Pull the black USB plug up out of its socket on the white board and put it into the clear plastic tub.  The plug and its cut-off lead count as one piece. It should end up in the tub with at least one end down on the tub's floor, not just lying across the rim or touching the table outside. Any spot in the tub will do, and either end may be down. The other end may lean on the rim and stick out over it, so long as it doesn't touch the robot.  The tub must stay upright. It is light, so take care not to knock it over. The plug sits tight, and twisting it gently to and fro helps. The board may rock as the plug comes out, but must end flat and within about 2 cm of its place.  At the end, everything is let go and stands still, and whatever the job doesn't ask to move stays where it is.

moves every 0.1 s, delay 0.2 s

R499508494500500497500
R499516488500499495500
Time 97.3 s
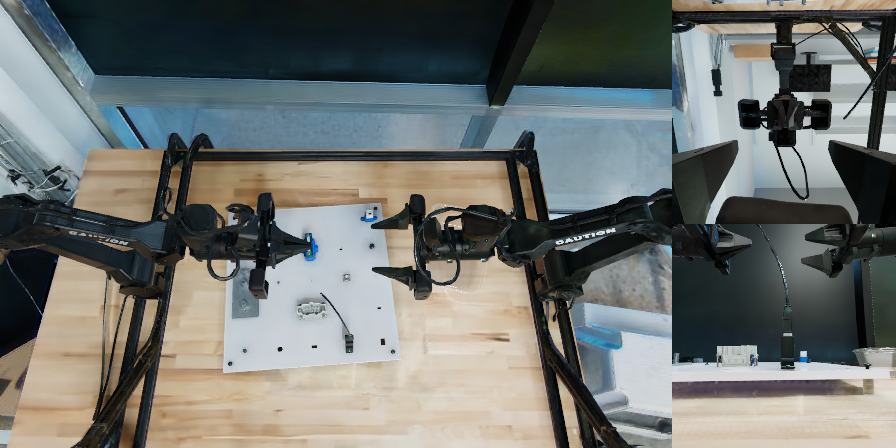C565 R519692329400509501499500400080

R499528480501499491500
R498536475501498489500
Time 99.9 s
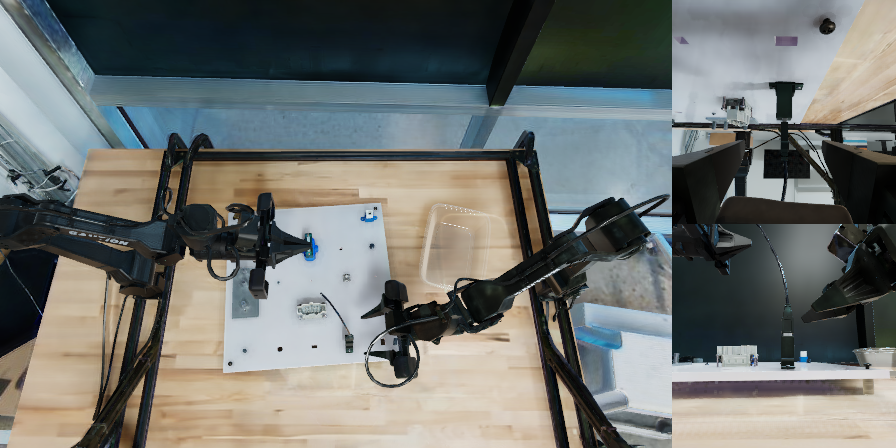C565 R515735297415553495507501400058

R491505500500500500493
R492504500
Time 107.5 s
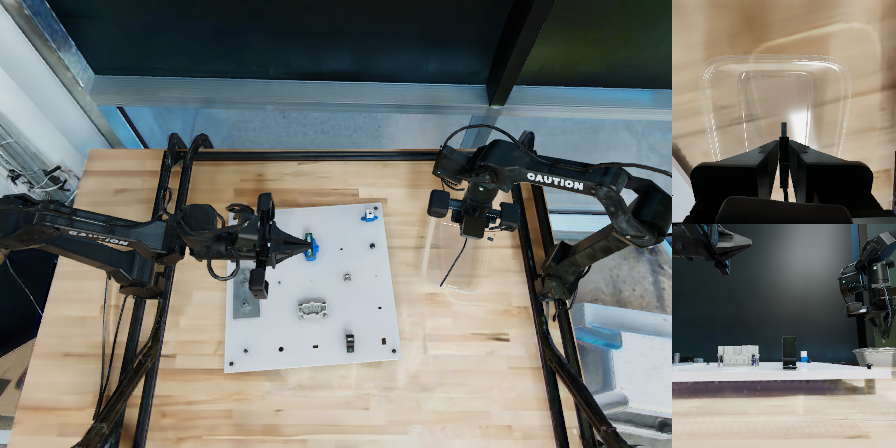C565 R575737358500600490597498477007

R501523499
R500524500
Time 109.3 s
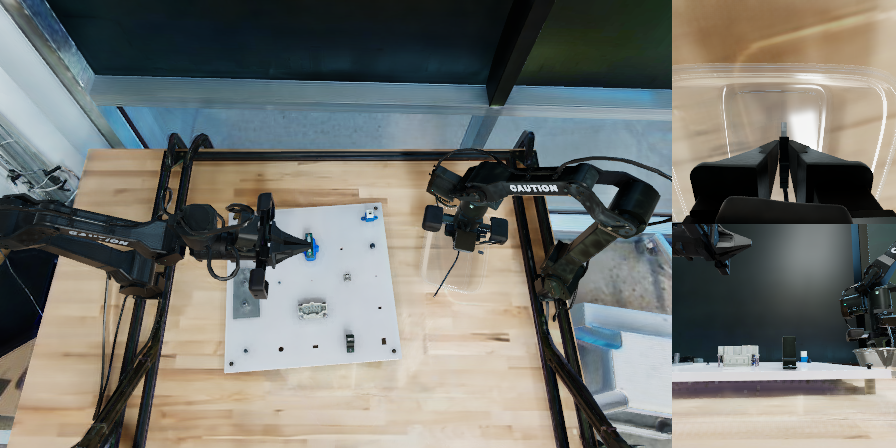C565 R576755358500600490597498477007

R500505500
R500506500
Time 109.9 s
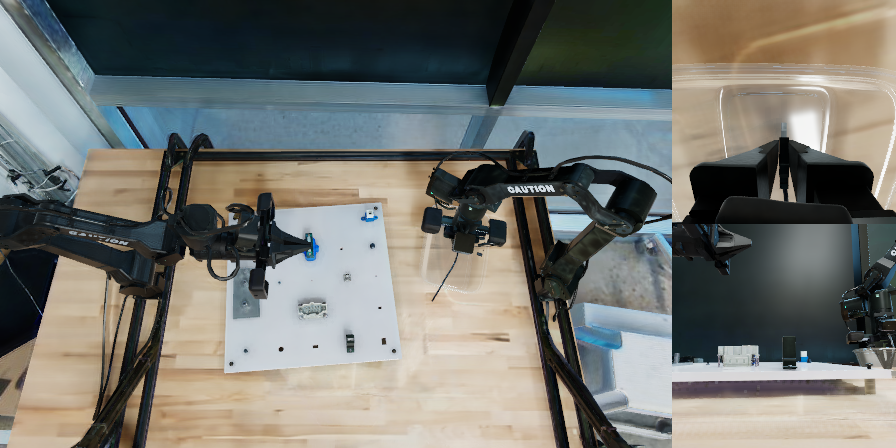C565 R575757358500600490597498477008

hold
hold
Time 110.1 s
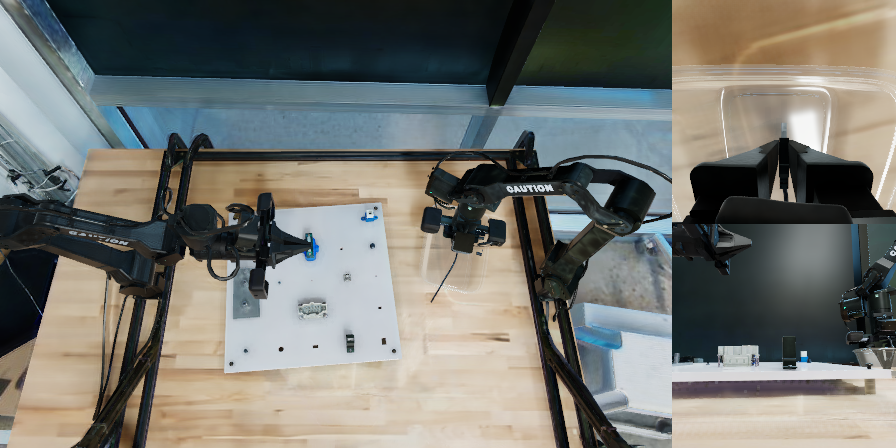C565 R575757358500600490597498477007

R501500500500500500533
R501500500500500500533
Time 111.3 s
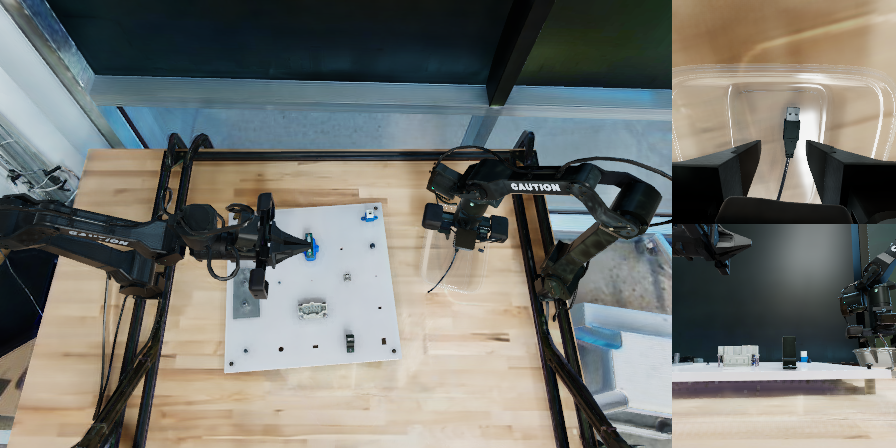C565 R575751359500600491597498477039

R507453526
R508466532
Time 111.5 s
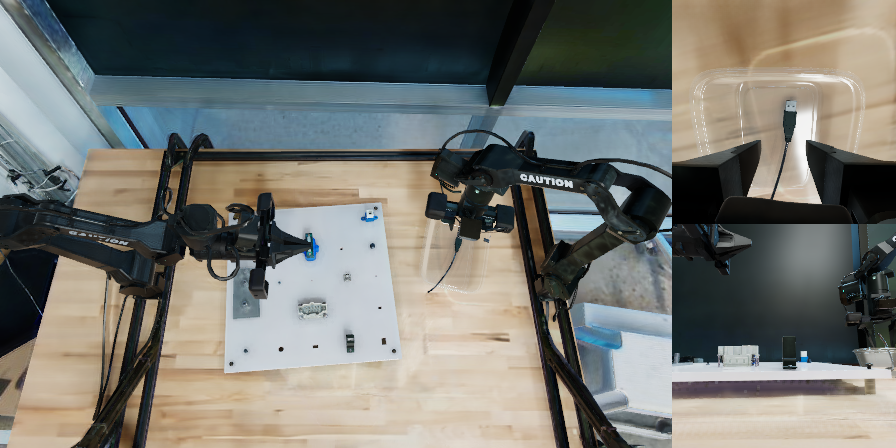C565 R576740361500600490597498477039

R508477532
R507489526
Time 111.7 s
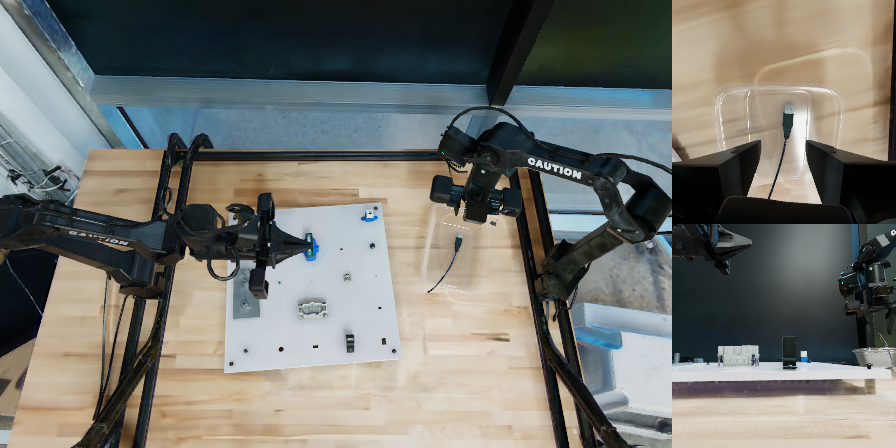C565 R577732366500599490597498477039

R505494519
R502499509
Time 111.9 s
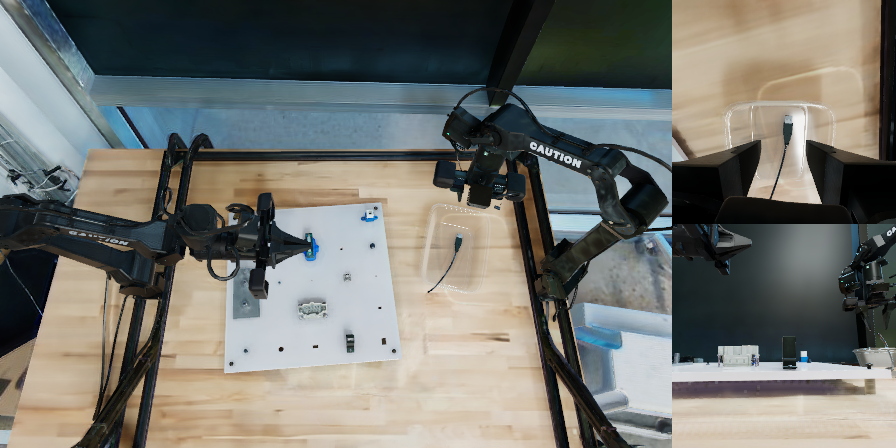C565 R578728373499600490597499477039

R501500503
hold
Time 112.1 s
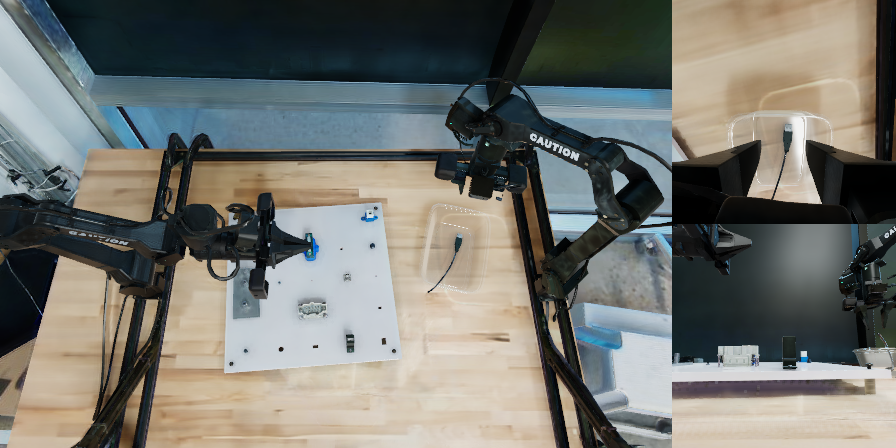C565 R579727376499600490597499477039

hold
hold
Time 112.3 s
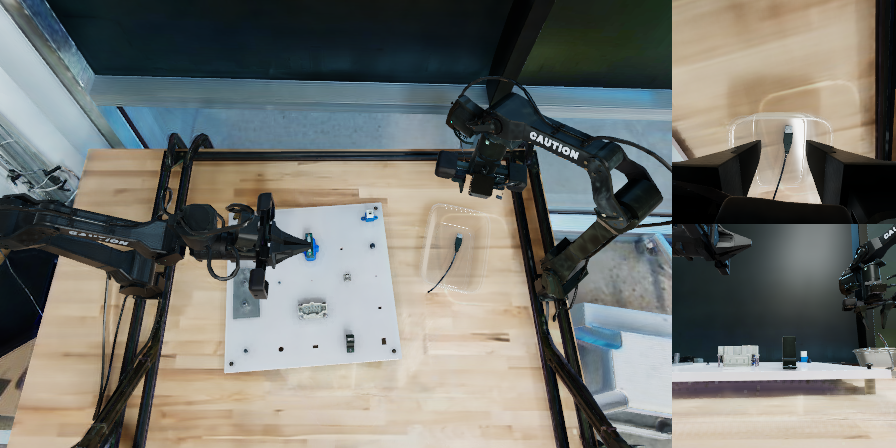C565 R579727377499600490597499477039

hold
hold
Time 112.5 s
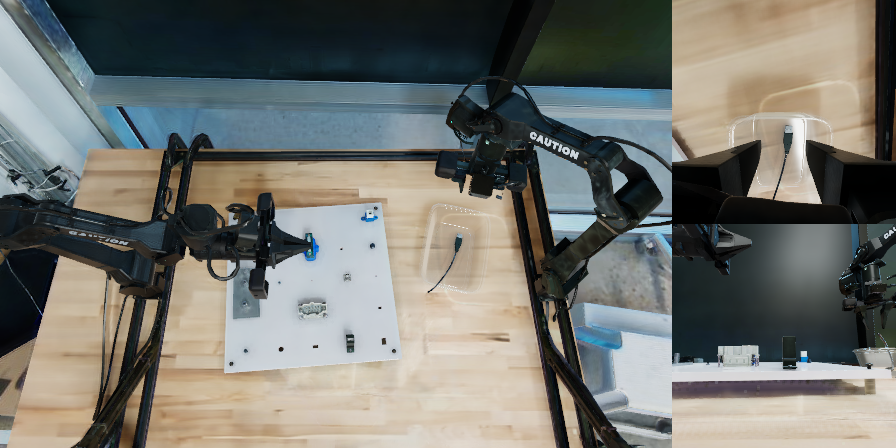C565 R579727377499600490597499477039

hold
hold
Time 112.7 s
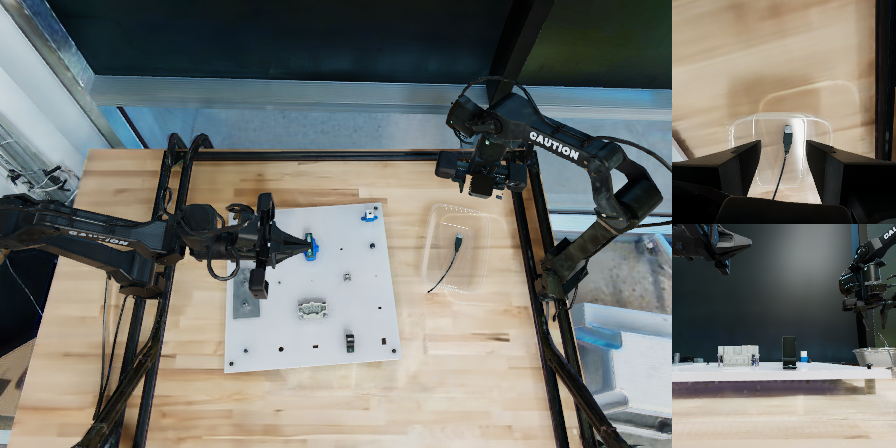C565 R579727377499600490597498477039

hold
hold
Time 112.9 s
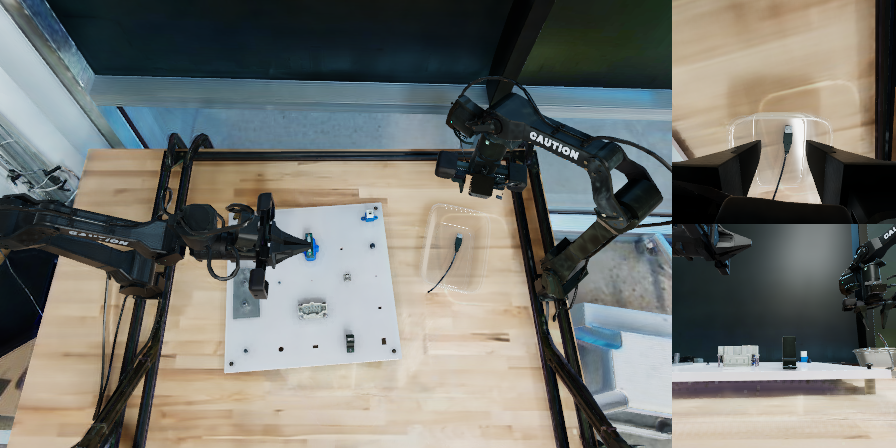C565 R579727377499600490597498477039

hold
hold
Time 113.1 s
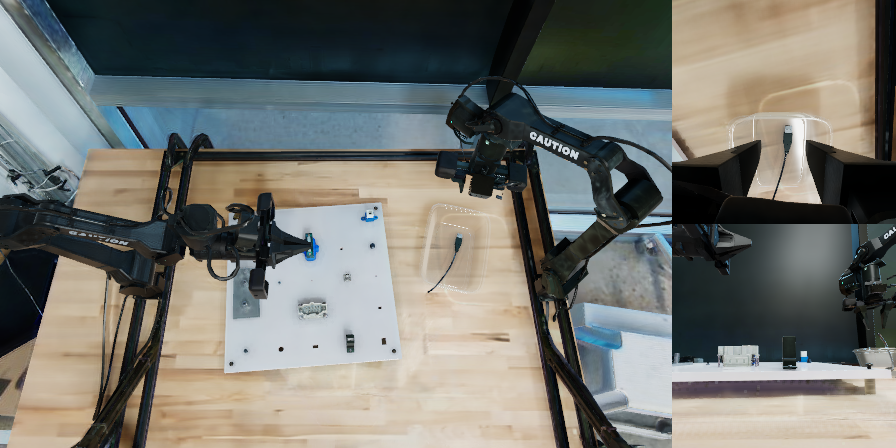C565 R579727377499600490597498477039

hold
hold
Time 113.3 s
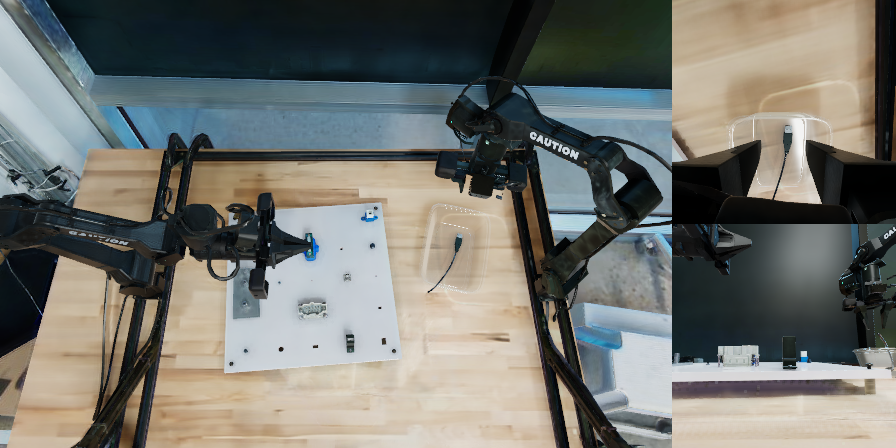C565 R579727377499600490597498477039

done
